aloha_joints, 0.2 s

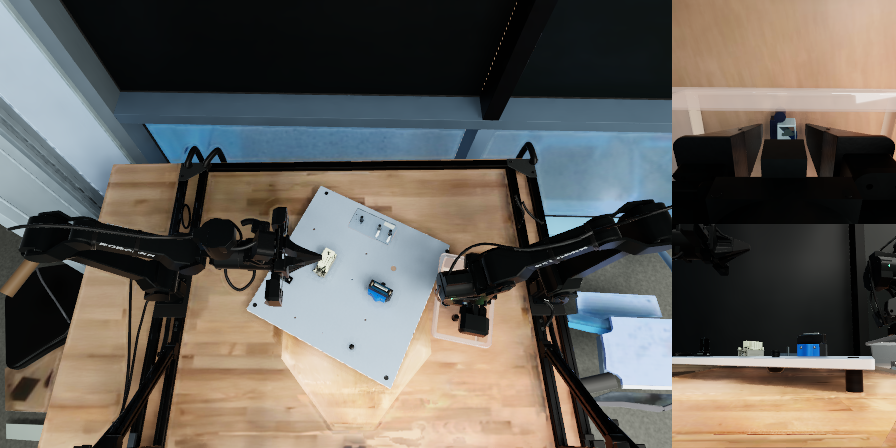R joints 8 79 35 -46 0 19, 185 26 19, 0 -1 -100, 19 98 -1, 36. Camera 480 311 1054, 2 -43 -90, -100 -1 -2
[0.146, 1.377, 0.613, -0.805, 0.008, 0.337, 0.45]

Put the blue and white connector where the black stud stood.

[0.143, 1.387, 0.611, -0.801, 0.007, 0.334, 0.12]
